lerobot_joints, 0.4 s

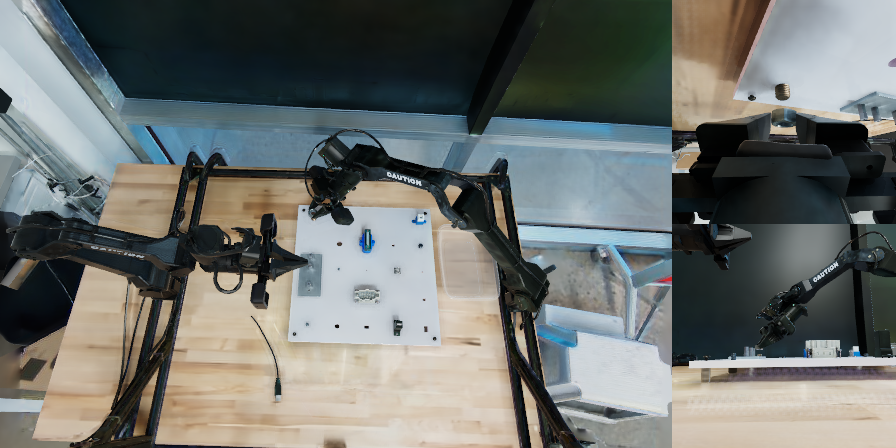R joints -34 143 121 -40 -40 -48, 534 -228 65, 63 35 -69, -43 90 6, 23. Camera 476 244 1018, 0 -42 -91, -100 -2 1
{"j1.pos": -34.1, "j2.pos": 143.0, "j3.pos": 120.6, "j4.pos": -40.4, "j5.pos": -40.2, "j6.pos": -48.4, "grip.pos": 29}

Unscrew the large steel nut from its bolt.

{"j1.pos": -34.0, "j2.pos": 141.9, "j3.pos": 119.0, "j4.pos": -38.6, "j5.pos": -40.1, "j6.pos": -48.2, "grip.pos": 0}
